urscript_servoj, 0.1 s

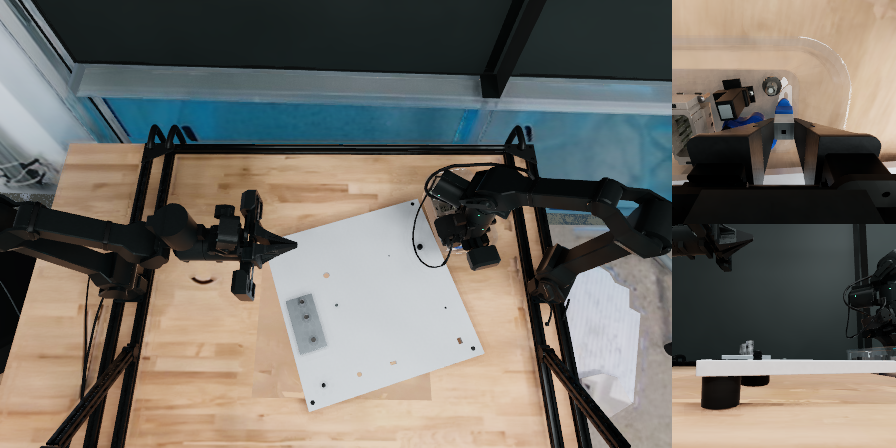R joints -32 81 42 -52 0 -46, 170 -110 37, -1 0 -100, -24 97 0, 16. Camera 460 311 1030, 1 -42 -91, -100 -1 0
servoj([-0.5632, 1.4152, 0.7342, -0.9046, 0.0047, -0.8016])
rq_move(203)

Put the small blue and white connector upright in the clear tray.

rq_move(162)
